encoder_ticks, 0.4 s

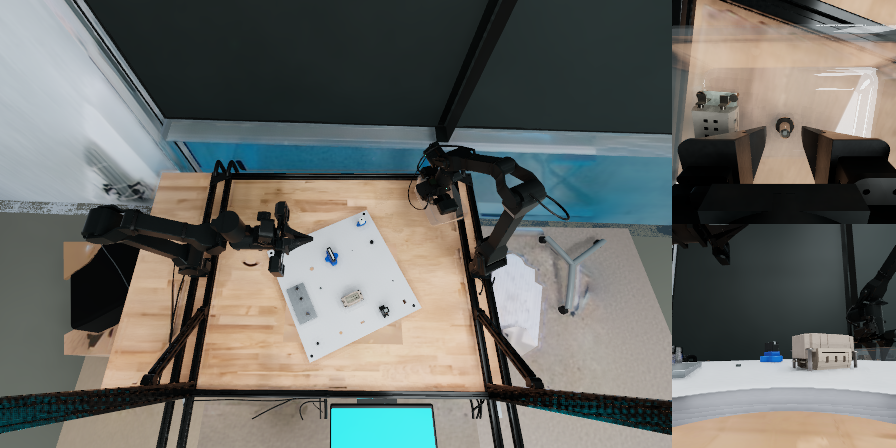R joints -65 103 58 -46 1 -83, 120 -266 29, -1 0 -100, -30 95 1, 32. Camera 466 308 1040, 1 -42 -91, -100 -2 0
1307,3219,2706,1528,2055,1105,32

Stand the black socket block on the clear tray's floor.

1357,3103,2784,1340,2051,1147,32
